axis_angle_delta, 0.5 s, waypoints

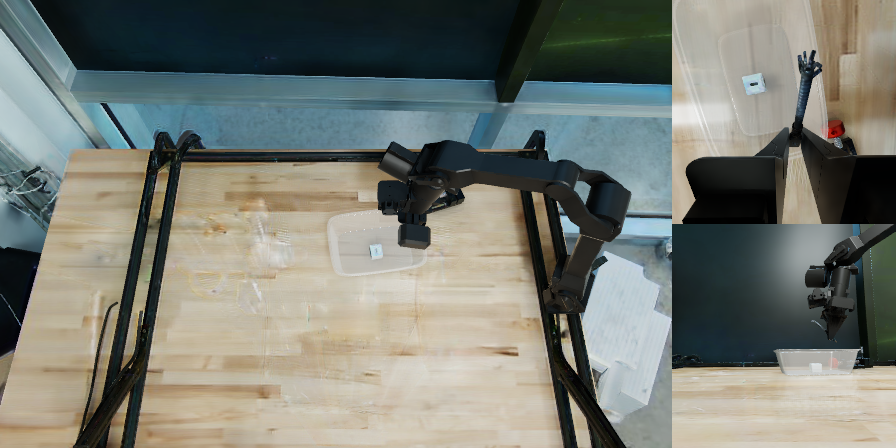R 338 -157 102, 19 -4 -98, -6 -100 3, 8. Camera 476 301 1049, 1 -42 -91, -100 -1 0

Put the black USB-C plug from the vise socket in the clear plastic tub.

position: 0.6 1.2 0.0; rotation: 0.47 0.32 0.82 4.9; gripper: 0.0
